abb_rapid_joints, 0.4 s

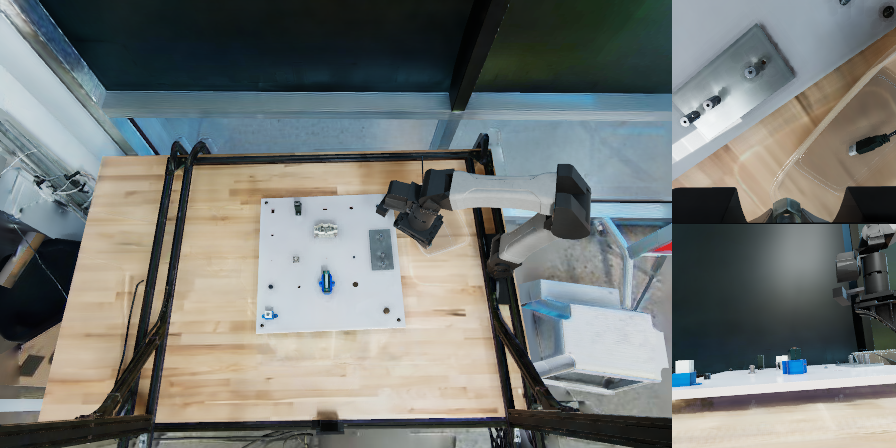R joints -16 83 62 -67 0 18, 201 -44 102, 3 0 -100, -57 -82 -2, 20. Camera 432 317 1076, 0 -40 -92, -100 2 -1
MoveAbsJ [-16.4,83.4,62.0,-66.9,-0.4,18.1], vmax, fine, tool0;
g_MoveTo 20.4;

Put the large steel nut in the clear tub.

MoveAbsJ [-32.7,79.6,55.5,-65.6,-0.2,17.1], vmax, fine, tool0;
g_MoveTo 0.0;
